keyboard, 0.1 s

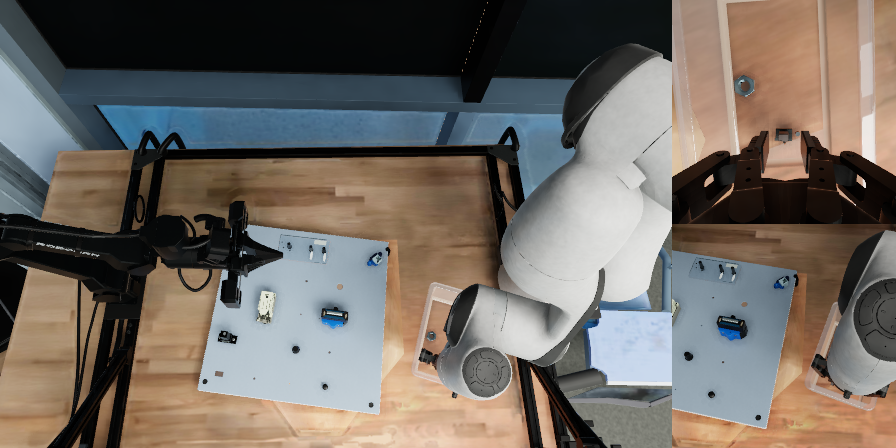R 241 1033 124, 5 99 15, 94 0 -35, 30. Camera 1070, 1 92 40, 100 -1 0

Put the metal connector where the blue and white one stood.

> f2 x3
